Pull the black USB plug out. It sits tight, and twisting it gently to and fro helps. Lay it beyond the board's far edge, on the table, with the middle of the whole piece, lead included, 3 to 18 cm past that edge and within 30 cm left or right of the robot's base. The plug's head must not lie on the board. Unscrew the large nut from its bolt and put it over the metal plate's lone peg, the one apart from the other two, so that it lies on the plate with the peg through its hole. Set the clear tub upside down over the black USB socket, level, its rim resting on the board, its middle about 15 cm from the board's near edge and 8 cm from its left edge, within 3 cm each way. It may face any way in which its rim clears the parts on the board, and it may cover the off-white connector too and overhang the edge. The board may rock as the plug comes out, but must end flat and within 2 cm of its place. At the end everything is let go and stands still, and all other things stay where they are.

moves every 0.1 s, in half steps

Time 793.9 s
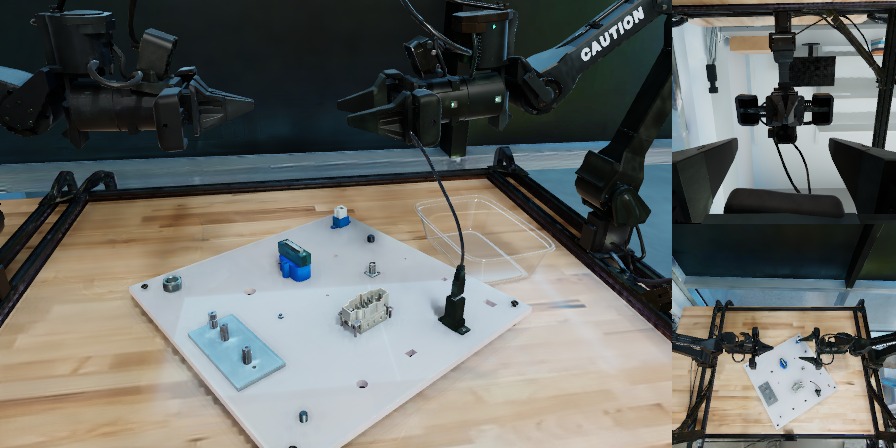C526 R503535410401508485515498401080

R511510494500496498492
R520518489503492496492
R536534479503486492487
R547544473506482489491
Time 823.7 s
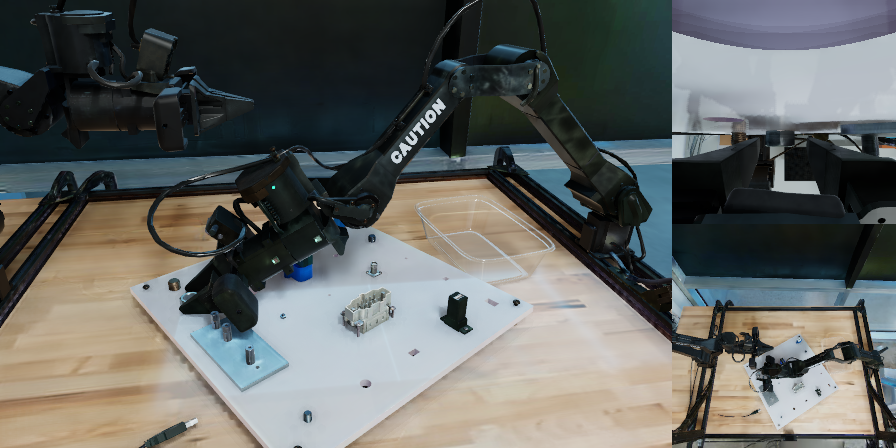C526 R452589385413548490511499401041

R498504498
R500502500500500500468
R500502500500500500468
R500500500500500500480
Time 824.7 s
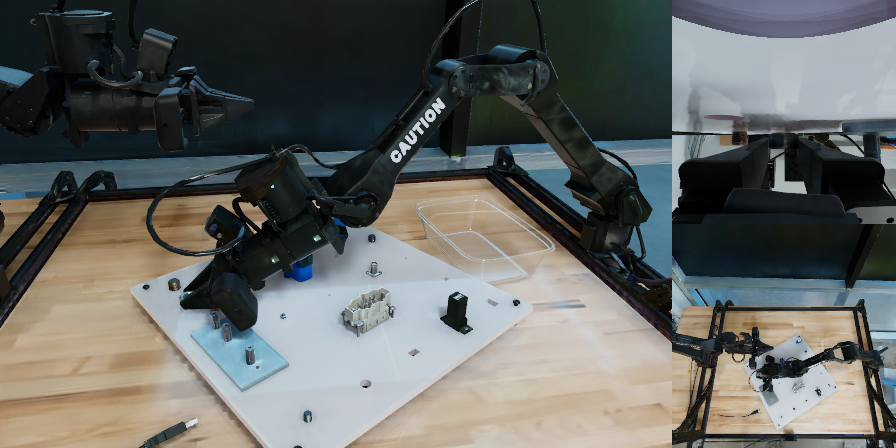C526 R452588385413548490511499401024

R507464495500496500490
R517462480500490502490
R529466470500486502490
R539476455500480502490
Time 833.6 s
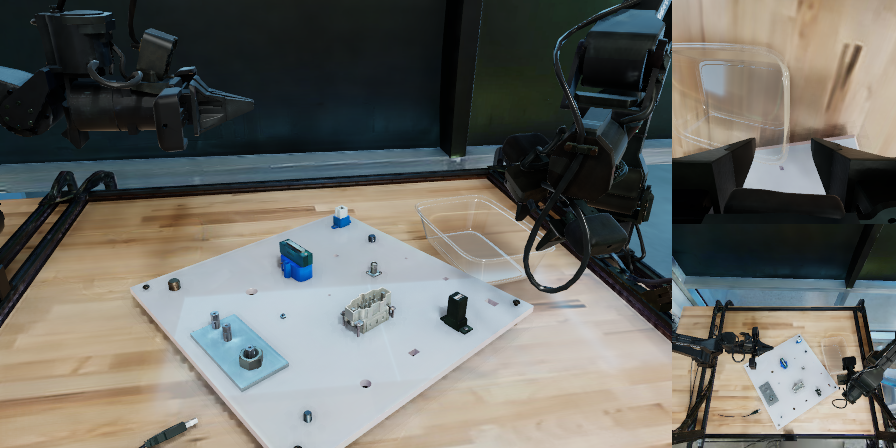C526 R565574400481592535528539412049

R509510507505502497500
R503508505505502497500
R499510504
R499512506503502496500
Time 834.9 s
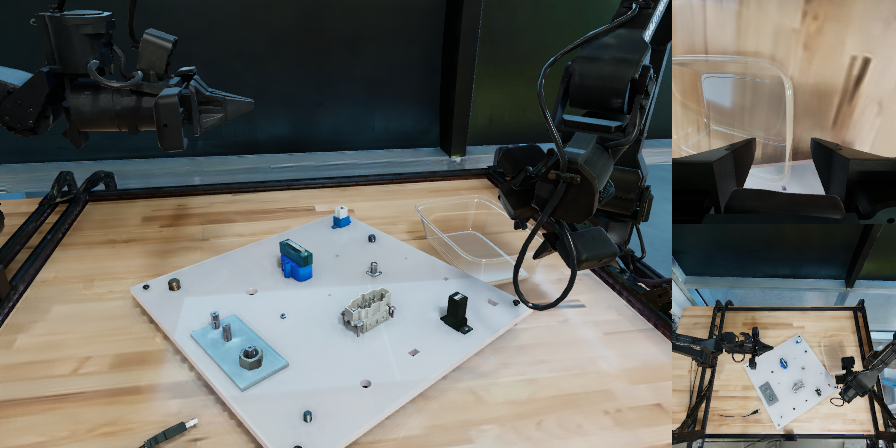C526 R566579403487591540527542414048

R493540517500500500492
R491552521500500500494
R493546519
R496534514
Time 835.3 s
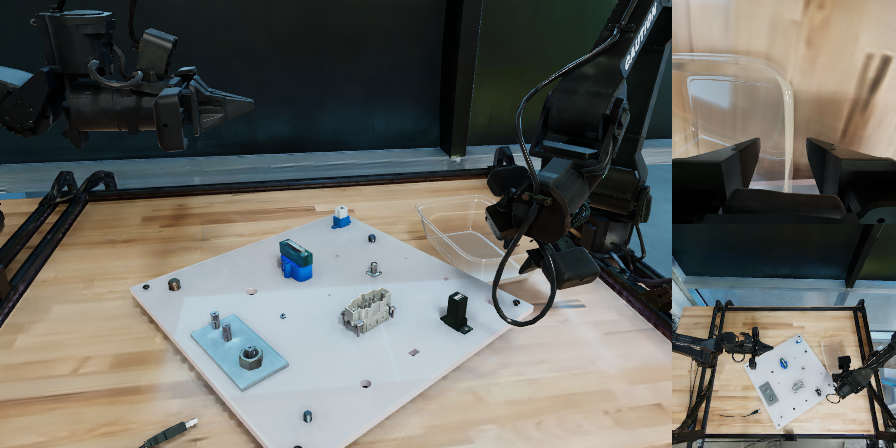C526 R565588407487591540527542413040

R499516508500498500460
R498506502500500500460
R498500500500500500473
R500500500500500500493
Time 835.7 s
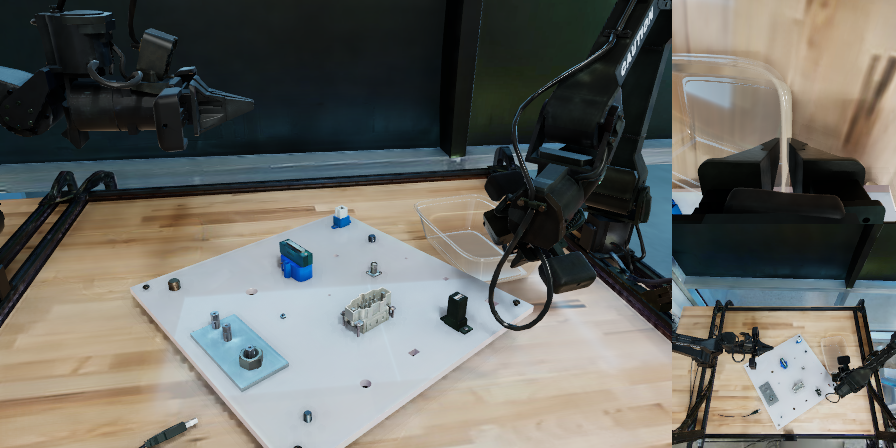C526 R564590407487591540528542413006

R500500500500500500495
R500500500500500500495
R500500500500500500495
R498482498496500501495
R495466495493502503495
R491440493485506504495
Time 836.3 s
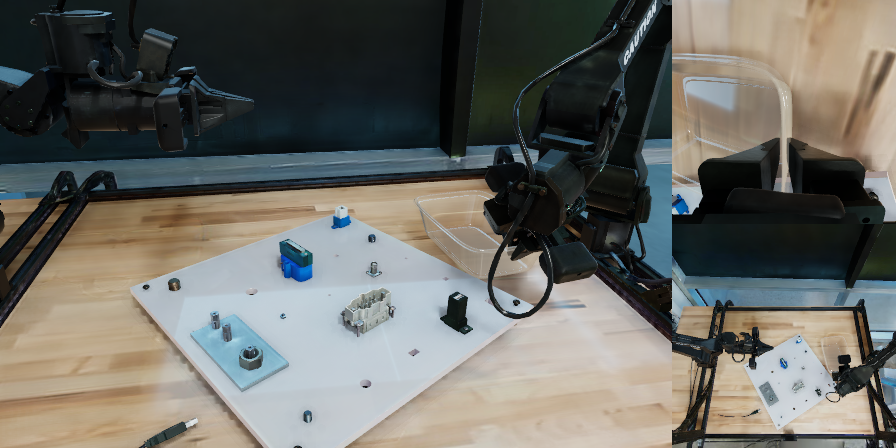C526 R564585407486592537526539412005

R490420488479508507495
R492422487470508508495
R496432489468510509495
R500444490464512509495
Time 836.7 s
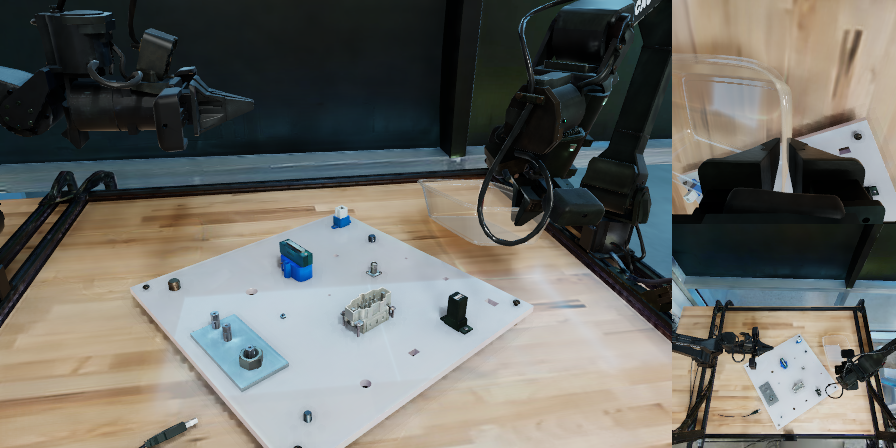C526 R562571405483597519518522404005

R502450490464512511495
R502454488462512510495
R502452488462512510495
R502452488462512510495
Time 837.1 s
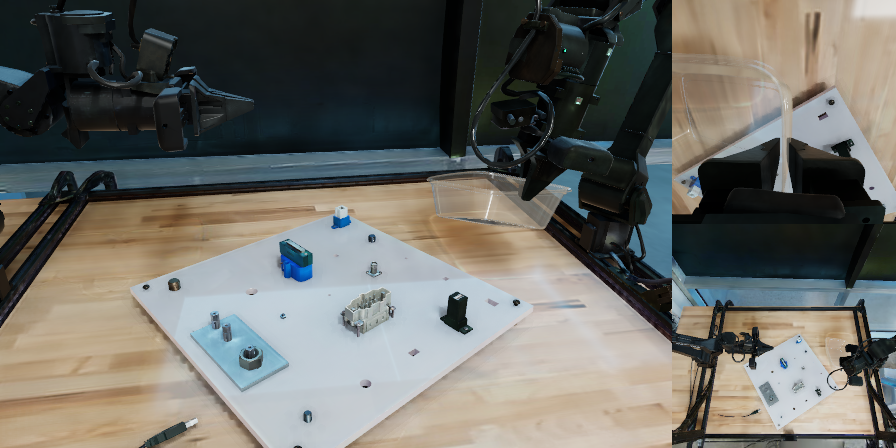C526 R563561403477597496509498400005

R502452488462512512495
R502450490464512513495
R502450488462512510495
R500450488462512510495
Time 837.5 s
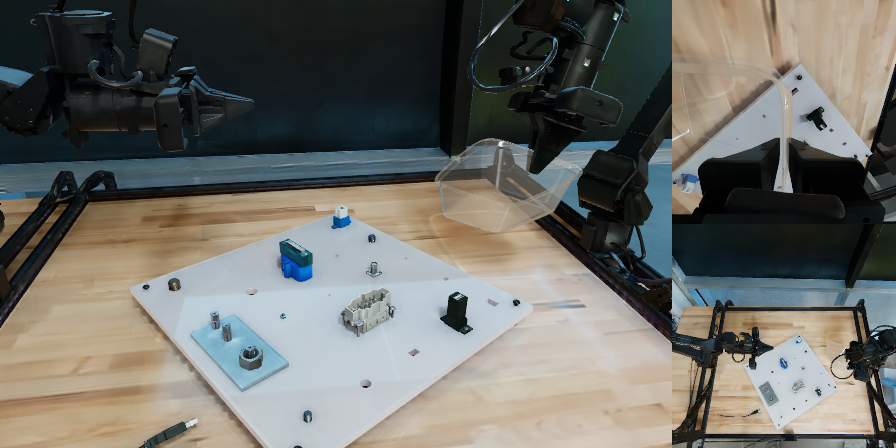C526 R563551401468591474501473404005

R500450488462512510495
R500450488462512510495
R500450488462512510495
R500452490464512511495
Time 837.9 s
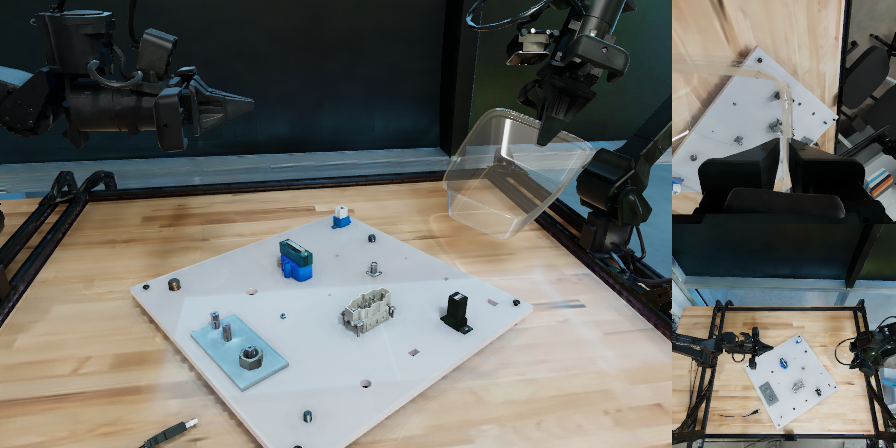C526 R563543399460581457496451413005

R502452490462512510495
R494458489462512510495
R488466488462512510495
R479478489464512511495
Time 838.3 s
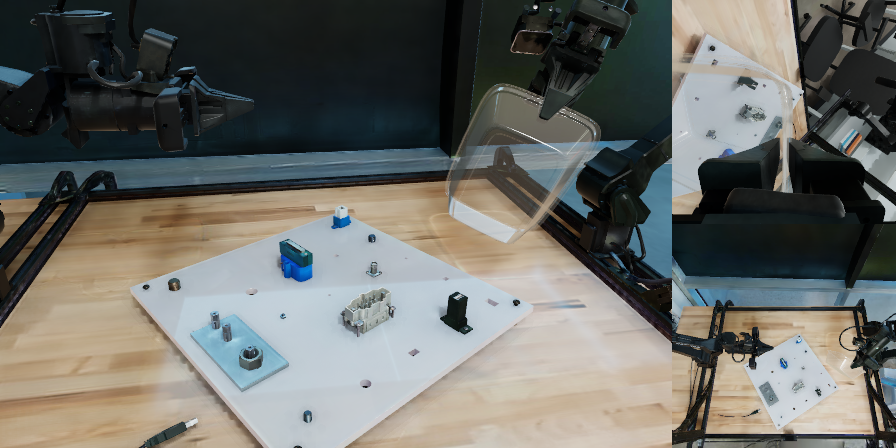C526 R561534397449562440493428431005

R473484492464512513495
R471488493462512510495
R471486493462512510495
R471486493462512510495
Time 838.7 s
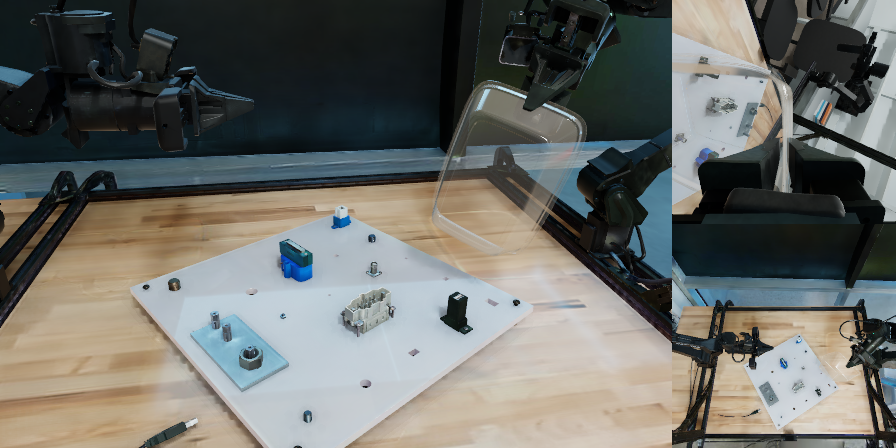C526 R555532396439541432494412453005

R471486493462512510495
R471486493462512512495
R471484493462512512495
R471486493462512510495
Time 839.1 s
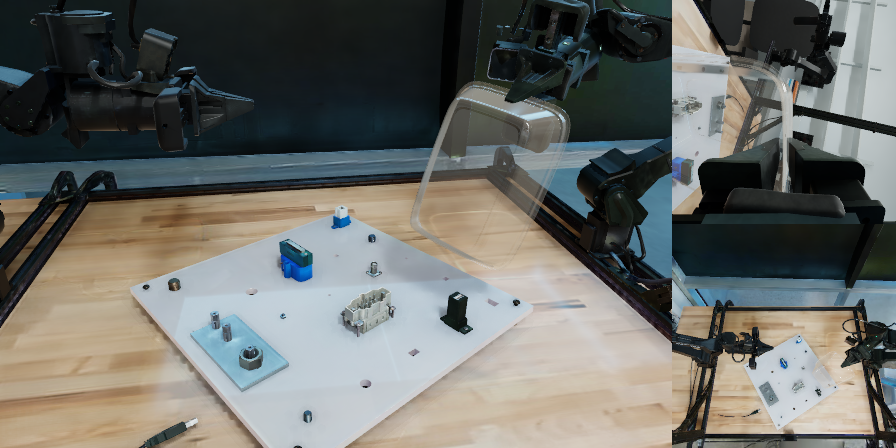C526 R549529394431517430498402478005

R469486493464512511495
R458492481470510510495
R450498470474508508495
R448500460483506505495
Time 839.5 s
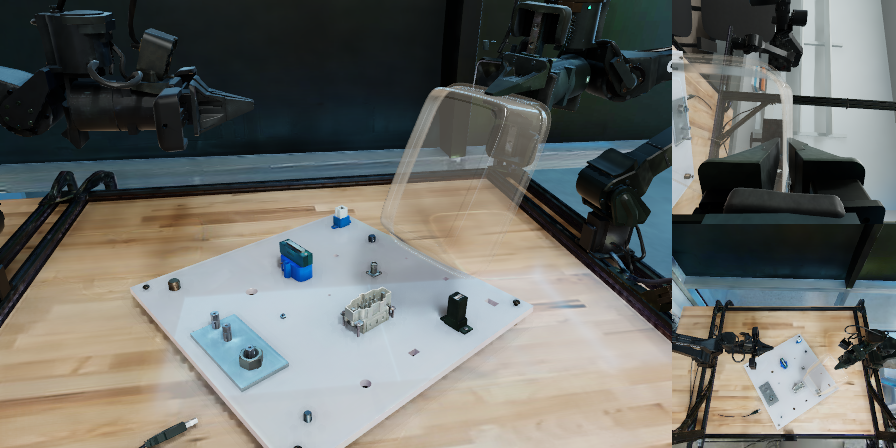C526 R541528390426498433504400498005

R444510455490504502495
R452508460493502503495
R453508460493502503495
R448508458491502503495
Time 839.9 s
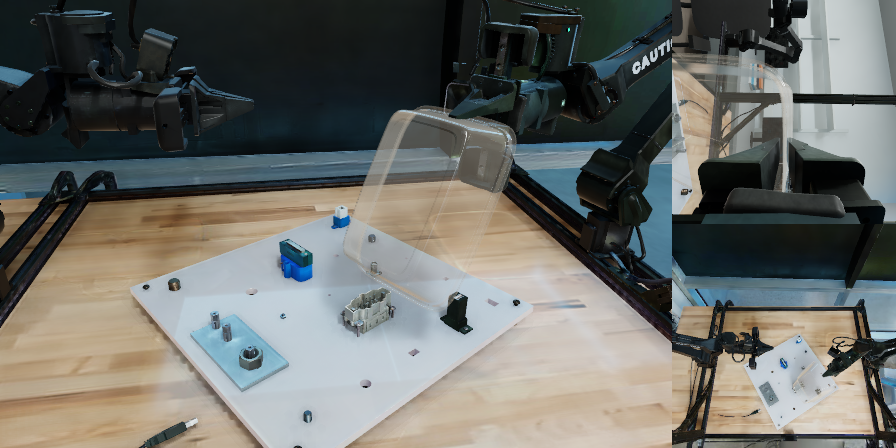C526 R530532381425496434504400502005

R452506460493502503495
R455512463494502501495
R459520463496502501495
R464520470
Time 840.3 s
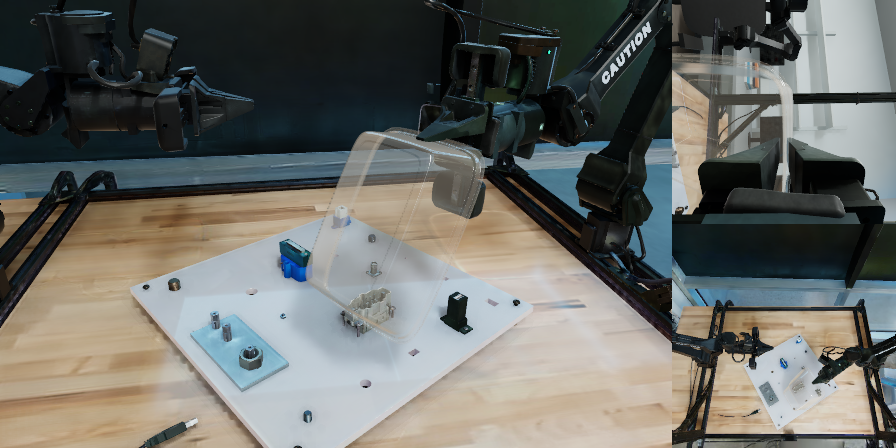C526 R521535373424493435505400505005

R475518480498502502495
R482522485
R486520488
R489518492
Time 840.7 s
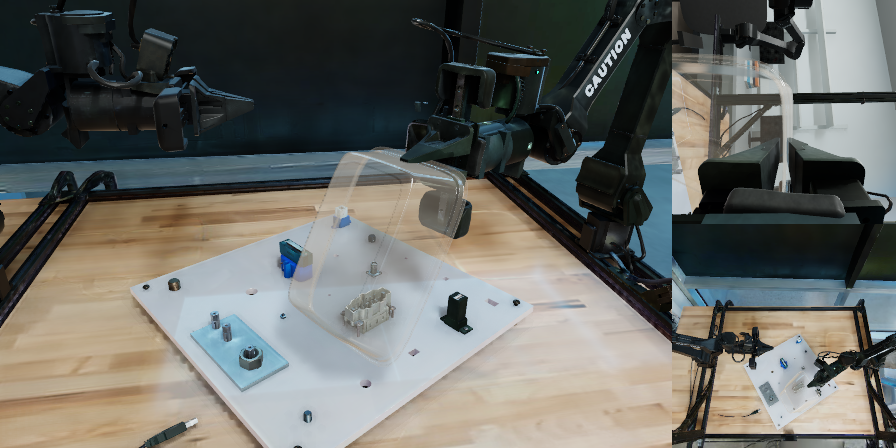C526 R517540371424492436505400506005

R491512493
R495508495
R495506495
R495508495
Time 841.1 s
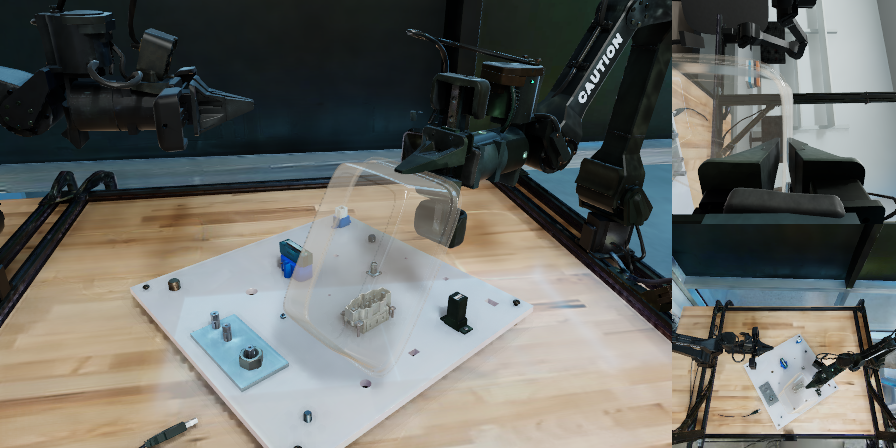C526 R516542370424492436505400506005

R495510495
R495510495
R496506497
hold
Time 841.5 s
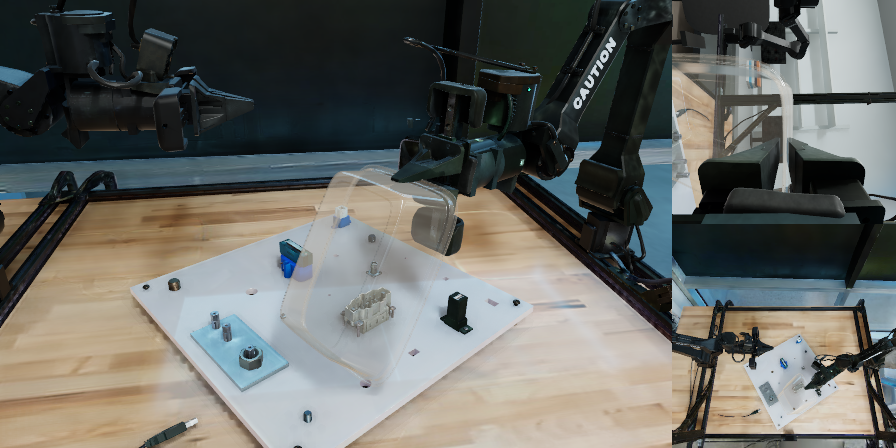C526 R515544369424492436505400506005

hold
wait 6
R502506500498500502495
R506512503495500503495
R508516503495500505495
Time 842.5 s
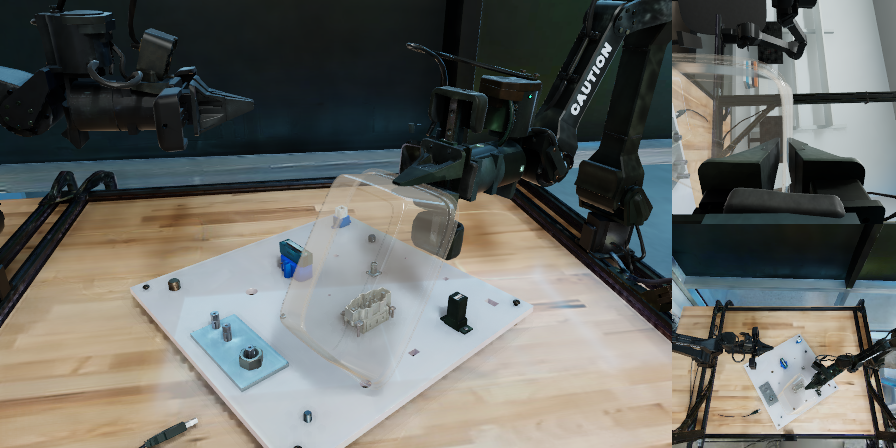C526 R516545369424490436507401507005

R506516503497502506495
R513518508502502498495
R522518516507500491495
R531528525517498480518
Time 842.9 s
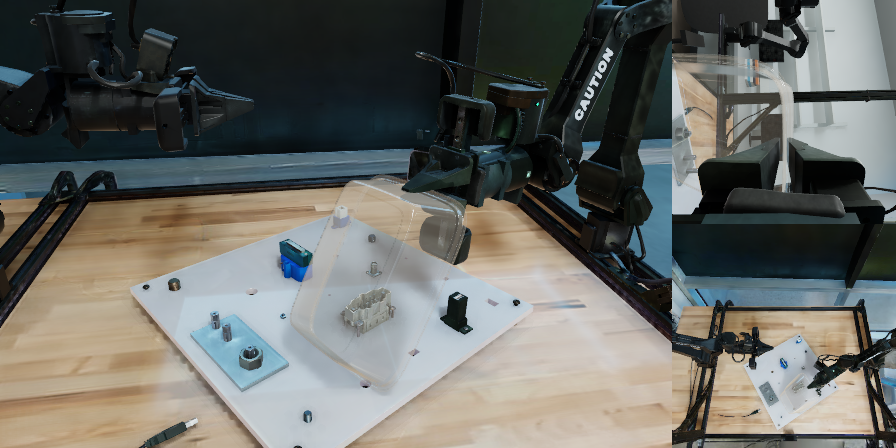C526 R519547372423492437505400506007

R534534531523500471518
R532544527528500466540
R529542523527500470530
R523548520527498470539
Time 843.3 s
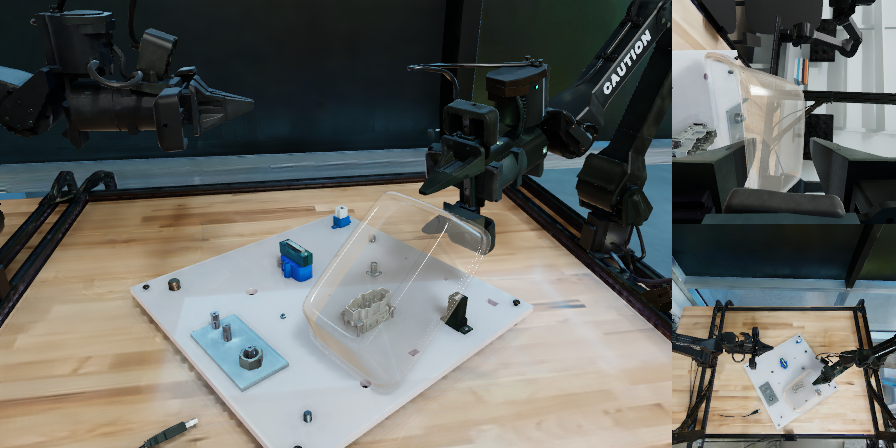C526 R526556377425522438482402487053

R520552517525498469525
R518562513525498471521
R516570513524500473509
R514564512519500479505
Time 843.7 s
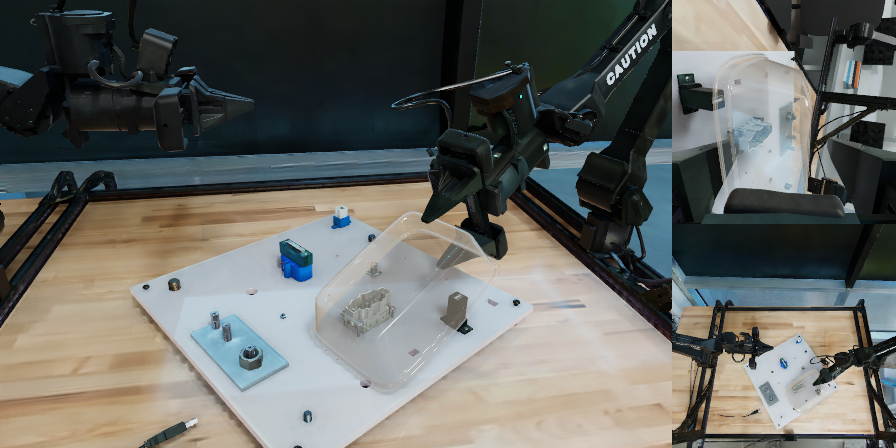C526 R529569380432546443464411471078

R514560512515500482500
R512550512510500489500
R512544512505500493500
R514536512
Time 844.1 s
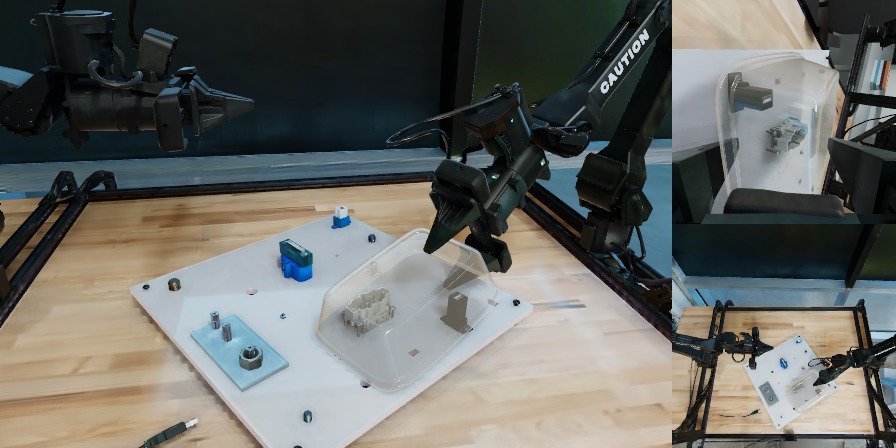C526 R532578383435554446458416466079

R516534513502500498500
R522522518
R527510524
R534498528503500496500
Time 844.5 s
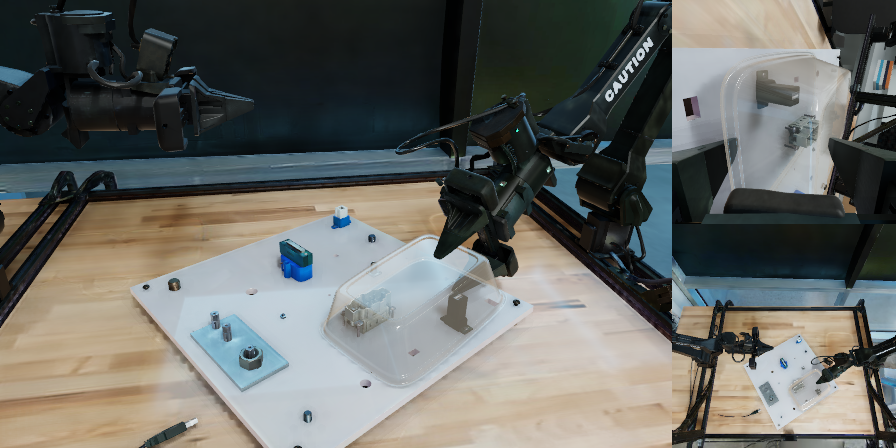C526 R537581387435554446458416466080

R538488530
R538458530510500489500
R534434528515498482500
R527432520515498484500
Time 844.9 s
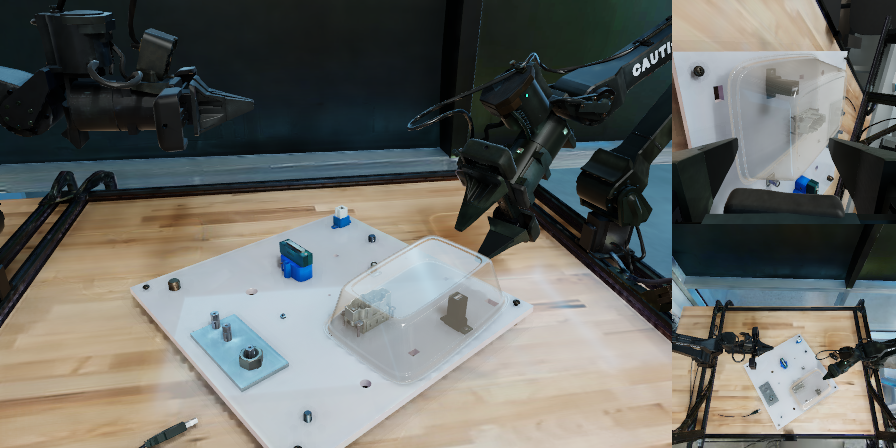C526 R544572392441564450451423460080

R520448517510500487500
R509472507505500495500
R504492503
hold
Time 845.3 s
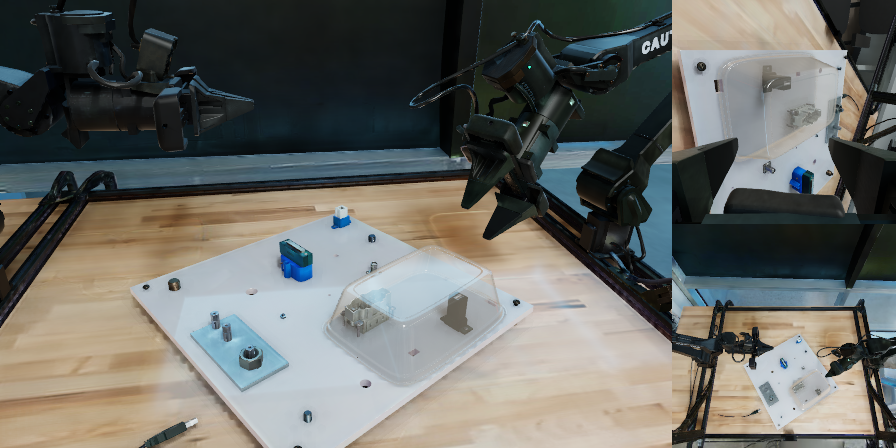C526 R545567394443567452448426457080

hold
hold
hold
hold
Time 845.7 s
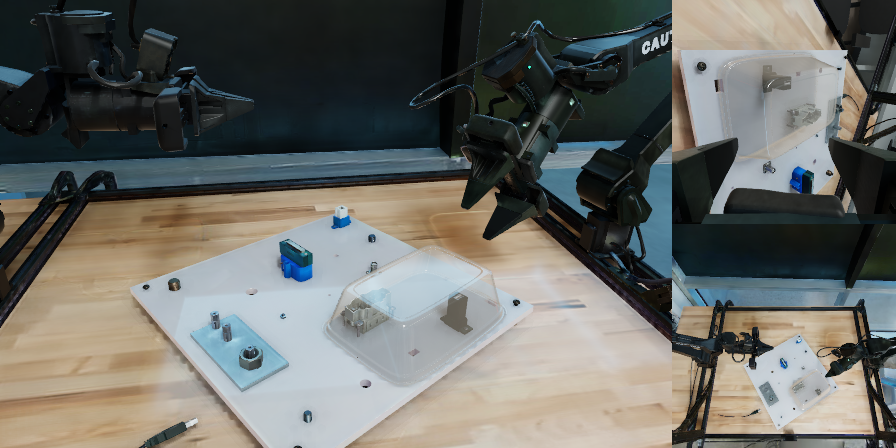C526 R545567394443567452448426457080

hold
hold
hold
hold
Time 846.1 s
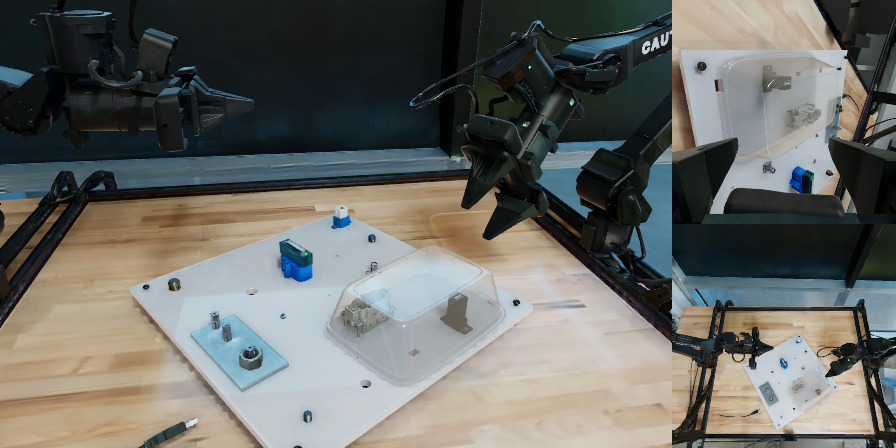C526 R545567394443567452448426457080

hold
hold
hold
hold
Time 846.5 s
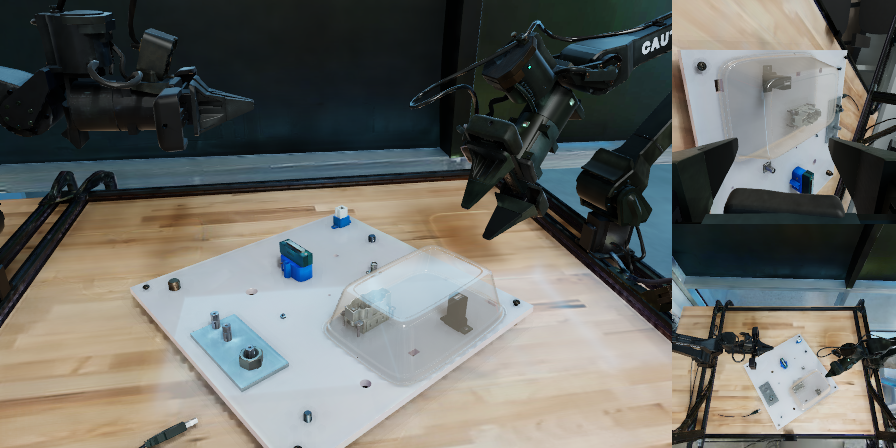C526 R545567394443567452448426457080

done
